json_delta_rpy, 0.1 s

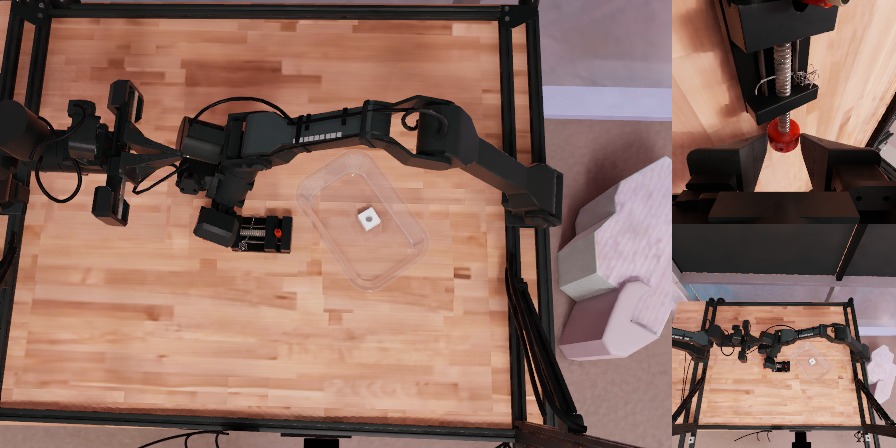R 535 46 29, 43 49 -76, 4 83 55, 32. Camera 319 288 1104, 1 -23 -97, -100 -3 0

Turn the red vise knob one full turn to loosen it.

{"arm": {"position": {"x": 0.0, "y": 0.4, "z": 0.1}, "rotation": {"roll": -1.1, "pitch": 0.1, "yaw": -0.4}, "grip": 0.26}}
